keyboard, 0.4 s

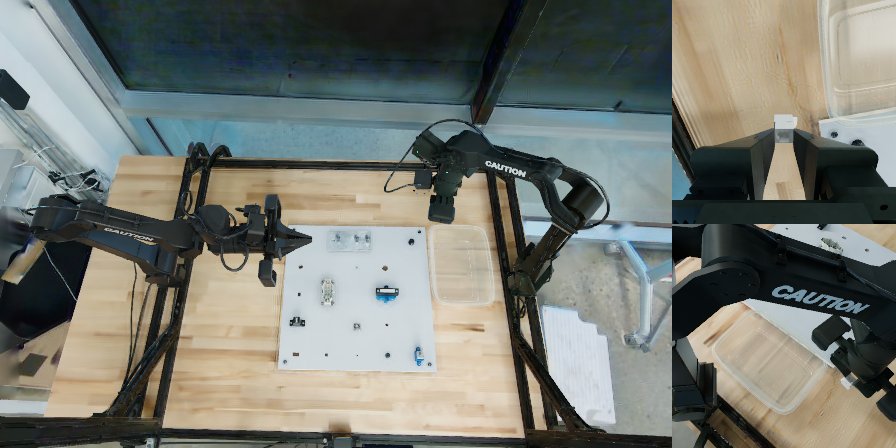R 276 972 522, 1 100 0, -21 0 -98, 16. Camera 1070, 0 90 43, 100 0 0

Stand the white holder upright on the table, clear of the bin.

> a1 f50 w2 x16
